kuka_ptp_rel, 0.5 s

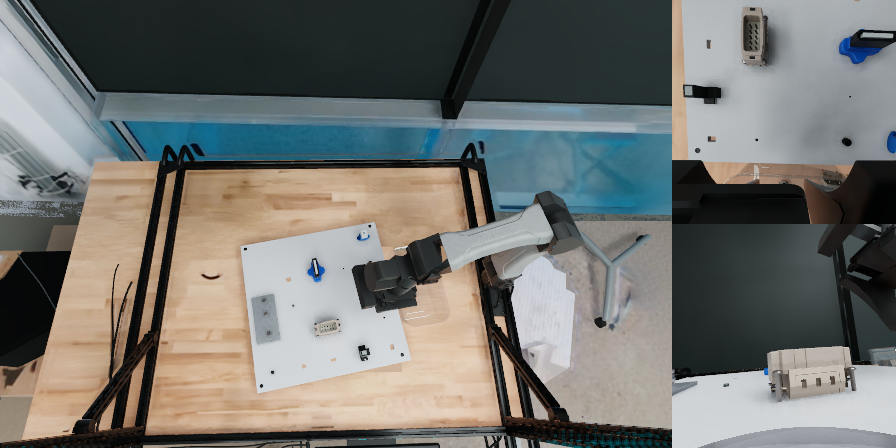R joints 12 89 68 -55 0 -1, 278 56 100, 25 4 -97, 21 -98 1, 53. Camera 451 302 1063, -2 -41 -91, -100 1 2

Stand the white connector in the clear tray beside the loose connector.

PTP_REL {A1 1.88, A2 9.88, A3 11.25, A4 0.74, A5 0.63, A6 1.74}
GRIP(52.8)
